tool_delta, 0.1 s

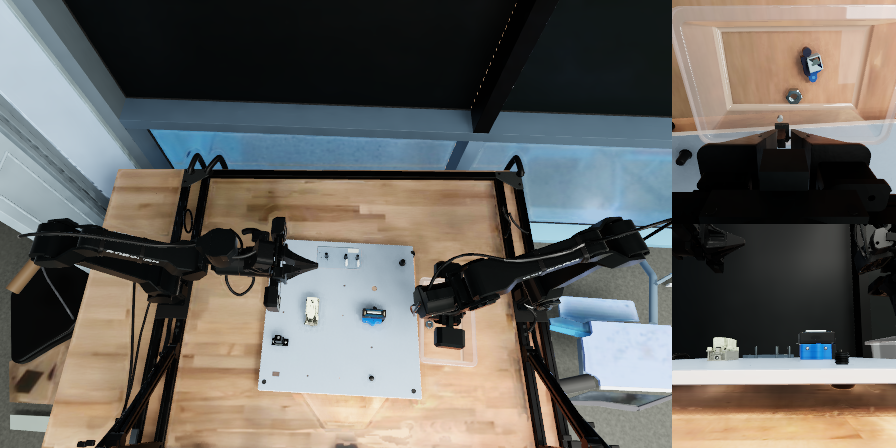R 238 977 231, -13 99 2, -10 1 -100, 11. Camera 1079, 0 91 42, 100 0 0

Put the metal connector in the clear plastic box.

R530489514500500500489
